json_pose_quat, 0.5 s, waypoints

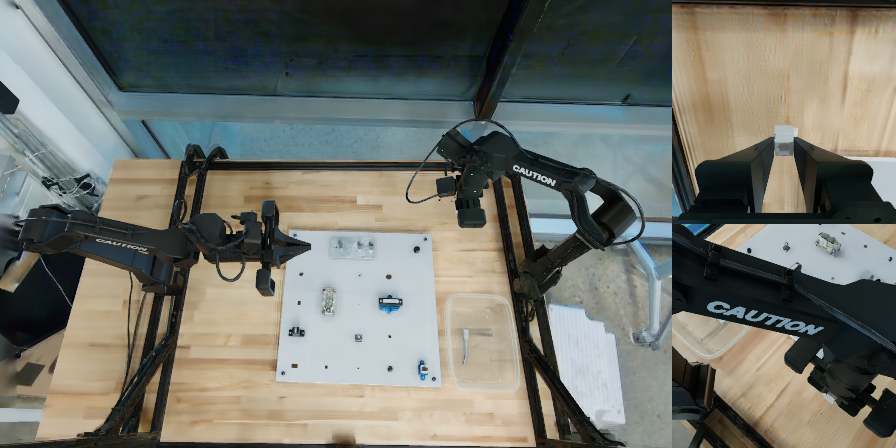R 166 -195 96, -1 1 -100, -2 100 1, 18. Camera 469 298 1038, 2 -42 -91, -100 -2 -1
{"arm": {"position": [0.166, -0.195, 0.096], "rotation": [0.003, 0.008, -1.000, -0.005], "gripper": 0.018}}

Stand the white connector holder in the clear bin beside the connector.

{"arm": {"position": [0.143, -0.004, 0.109], "rotation": [0.003, -0.003, -1.000, -0.004], "gripper": 0.000}}
